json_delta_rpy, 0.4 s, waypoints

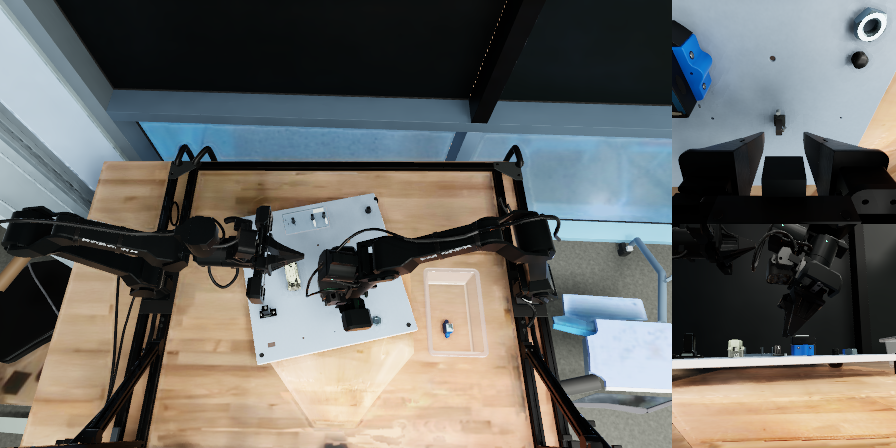R 461 37 78, 40 9 -91, -21 98 0, 35. Camera 449 311 1053, 2 -43 -90, -100 -2 -1

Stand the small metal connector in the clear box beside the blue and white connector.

{"arm": {"position": {"x": 16.0, "y": -0.2, "z": -19.8}, "rotation": {"roll": -0.1, "pitch": -0.1, "yaw": 0.2}, "grip": 0.42}}
